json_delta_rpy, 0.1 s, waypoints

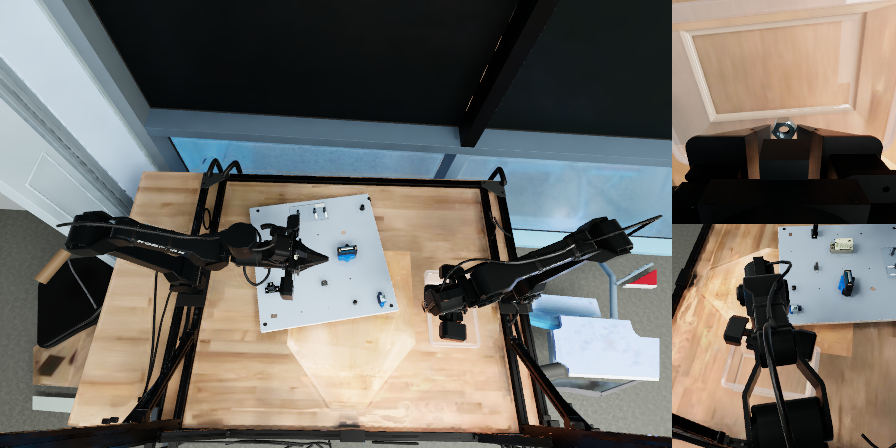R 221 62 72, 14 -2 -99, 9 100 0, 21. Camera 525 308 1057, -2 -44 -90, -100 -3 3

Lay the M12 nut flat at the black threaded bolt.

{"arm": {"position": {"x": 50.3, "y": -8.6, "z": 20.0}, "rotation": {"roll": 0.6, "pitch": 0.2, "yaw": -0.2}, "grip": 0.00}}
